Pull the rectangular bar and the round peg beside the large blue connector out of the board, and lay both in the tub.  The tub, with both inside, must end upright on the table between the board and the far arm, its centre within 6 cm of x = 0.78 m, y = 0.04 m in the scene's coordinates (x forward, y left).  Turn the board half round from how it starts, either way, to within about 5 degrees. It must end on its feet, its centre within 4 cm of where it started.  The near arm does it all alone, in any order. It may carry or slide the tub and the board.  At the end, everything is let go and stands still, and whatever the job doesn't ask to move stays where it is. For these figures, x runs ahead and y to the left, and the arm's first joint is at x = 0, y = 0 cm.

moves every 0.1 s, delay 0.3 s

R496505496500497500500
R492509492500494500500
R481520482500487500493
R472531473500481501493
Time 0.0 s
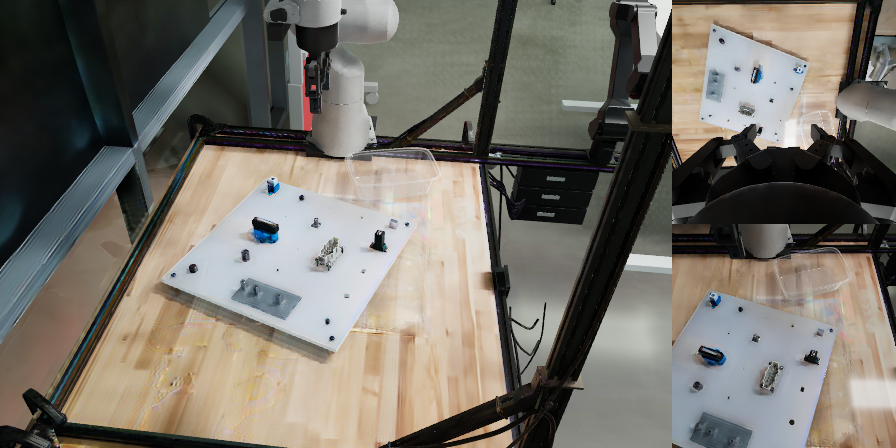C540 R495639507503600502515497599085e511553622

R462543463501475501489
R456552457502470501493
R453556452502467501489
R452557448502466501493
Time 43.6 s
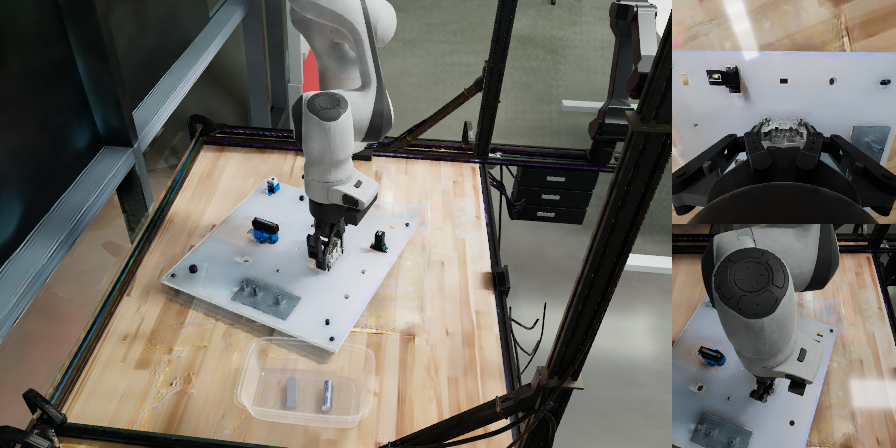C540 R500703468501600500455501411061e494557546

R499479500
R499480500
R499480500
R498481499
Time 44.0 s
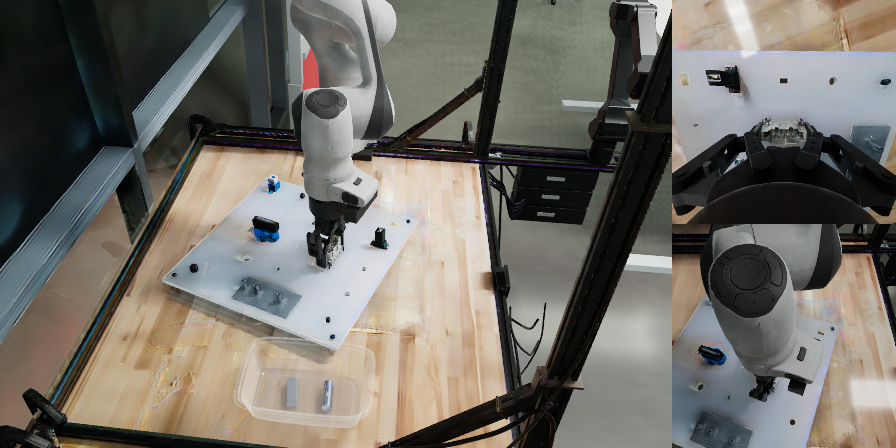C540 R500702468502600501455502411061e495556547

R498484499
R498489499
R498495499
hold
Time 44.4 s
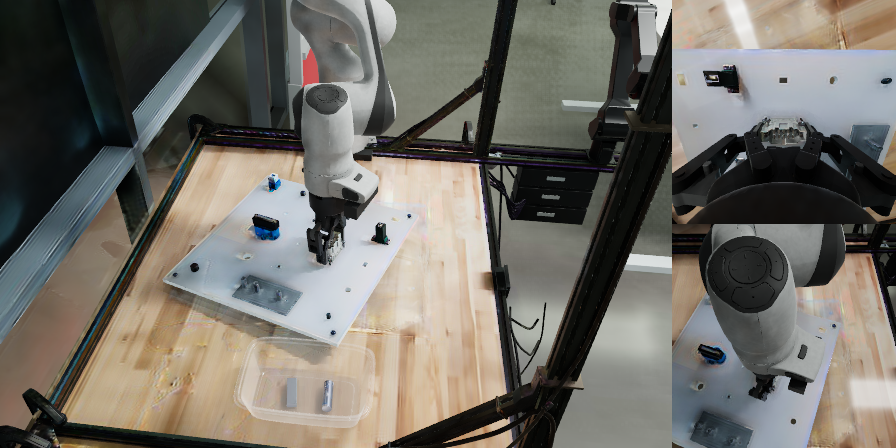C540 R500699468501600501454502411061e495555549

R499502498
R500503497
R500503497
R500503497
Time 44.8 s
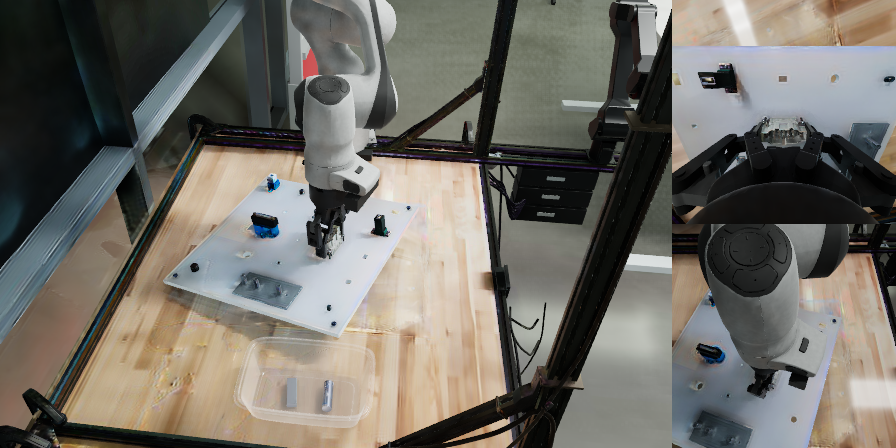C540 R500696468500600501454500411061e497553552

R500503497
R500503497
R500503497
R500503497
R500503497
R499504497499501500490
R499505498499502500490
R498505500500506500490
R496504503500510500490
R493503507500517500490
R491502511501523500490
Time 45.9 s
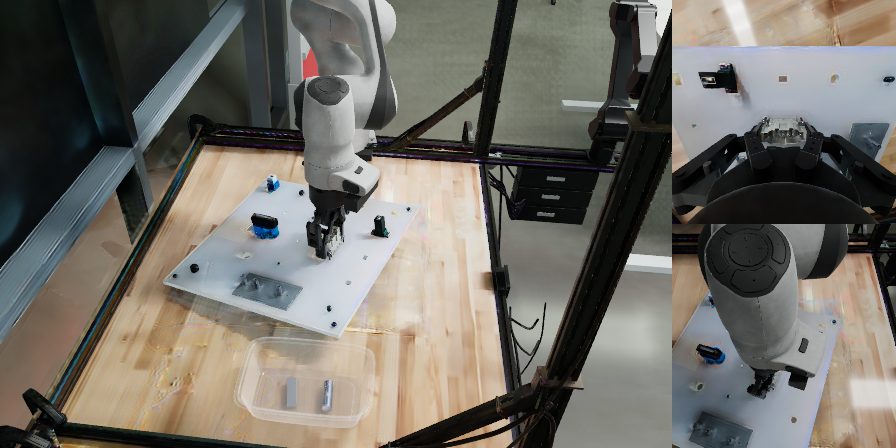C540 R500697468500600500454500411061e497553551

R489503517502530500490
R489502520502534500490
R490501521502537500490
R491500522501538500490
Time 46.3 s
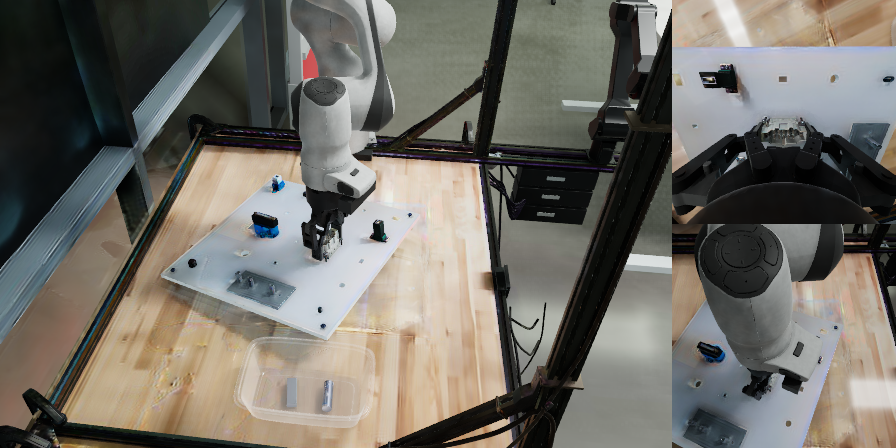C540 R498697468501600499446499416061e496554551

R491498522501539501490
R492496521501539501490
R492495519501539501490
R493493516500539501490
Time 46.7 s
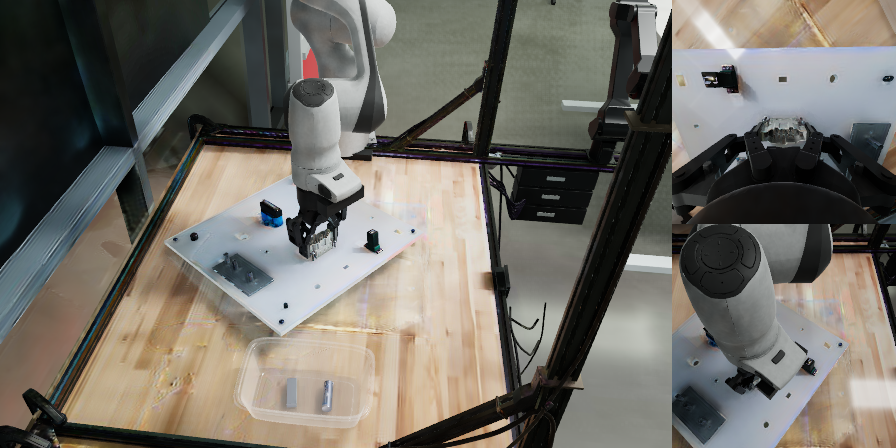C540 R494699470501600499424500435061e495554551

R492493514500539501490
R492492512500539501490
R492492511500539501490
R492492510500539501490
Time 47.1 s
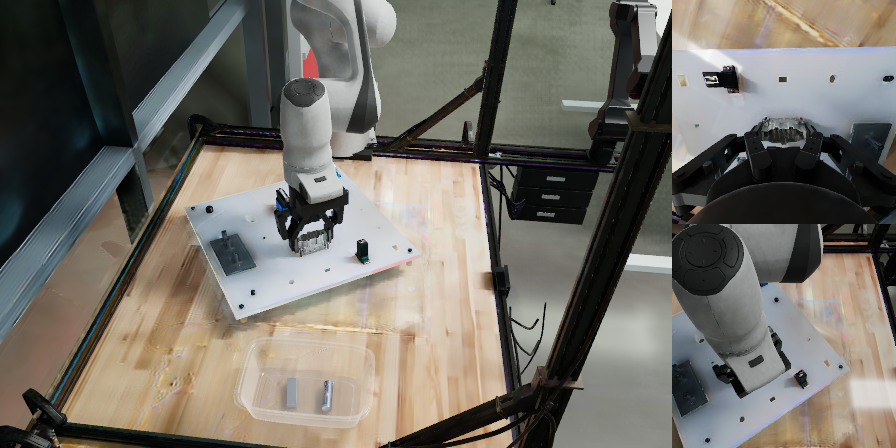C540 R490700473501600500407501463061e495553552

R493492509500539501490
R493491509500538501490
R493491508500538501490
R493491508500538501490
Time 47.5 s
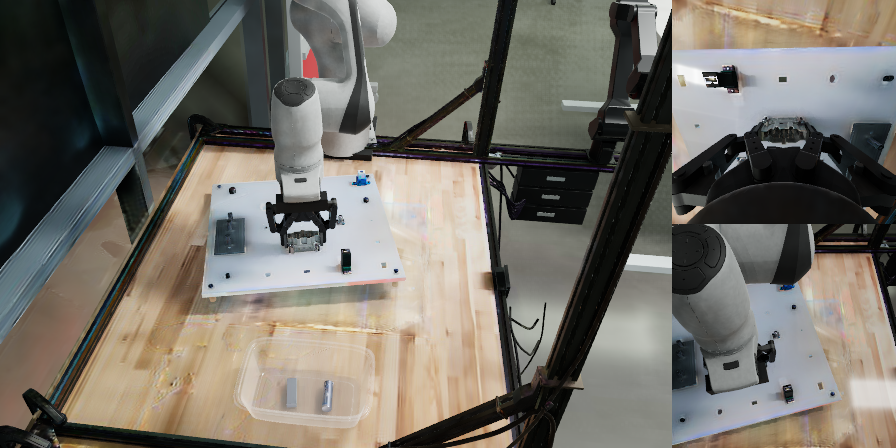C540 R486700474501600500400501495061e495553552

R493491508500538501490
R493491508500538501490
R493490508500538501490
R493490508500539501490
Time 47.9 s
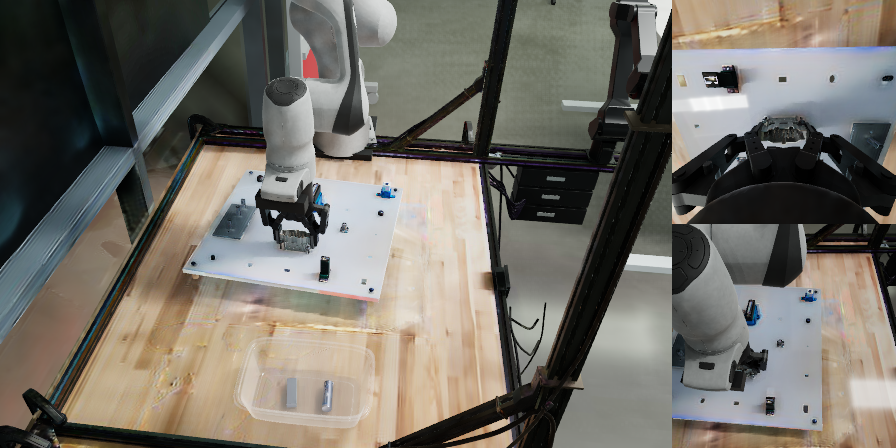C540 R482700475501600501404501527061e495553552

R493490509499539501490
R493490509499539501490
R493490510499538501490
R492490511499538501490
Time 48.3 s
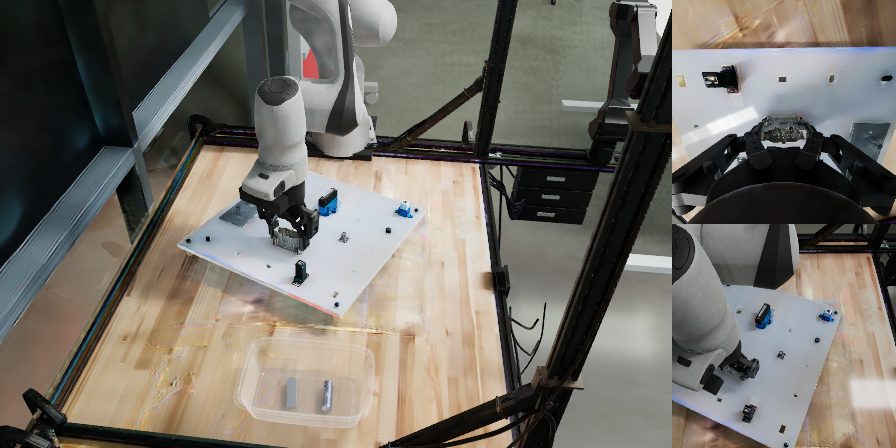C540 R479700475501600501417500556061e495553552

R492490512500538500490
R492490512500539500490
R493490512500539500490
R493491512500539501490
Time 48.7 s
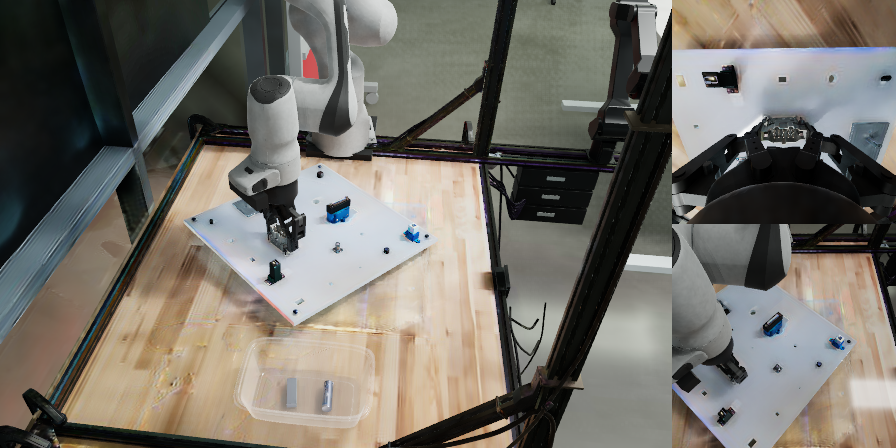C540 R475700477500600501439500579061e495553552

R494491513500539501490
R493491513500538501490
R493491514499538500490
R492491514499538500490
